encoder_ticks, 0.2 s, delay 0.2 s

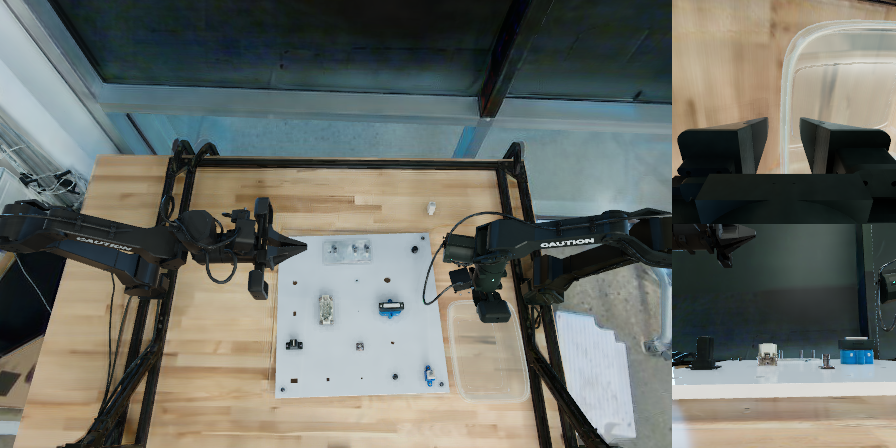R joints -11 71 30 -55 -21 -15, 144 36 45, -3 38 -93, -4 92 38, 27. Camera 474 303 1049, 1 -42 -91, -100 -2 0
1923,2858,2393,1423,1805,1879,27

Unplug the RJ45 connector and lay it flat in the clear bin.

1910,2848,2415,1387,1806,1865,33
